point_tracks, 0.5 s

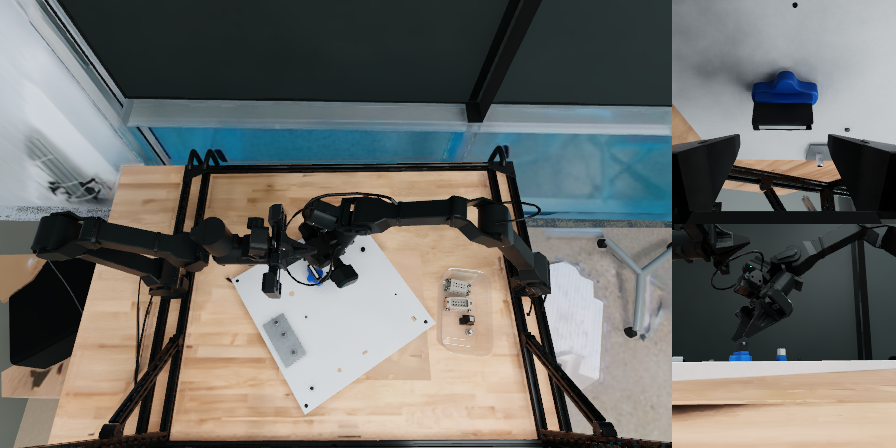R -53 114 990, -50 64 58, 55 75 -36, 68. Camera 1028, -1 -43 -90
0: (338.6, 239.6, 0.920)
1: (305.6, 255.4, 1.006)
2: (324.2, 283.3, 0.974)

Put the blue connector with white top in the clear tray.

0: (339.0, 243.2, 0.940)
1: (310.1, 263.5, 1.020)
2: (321.1, 280.2, 1.001)
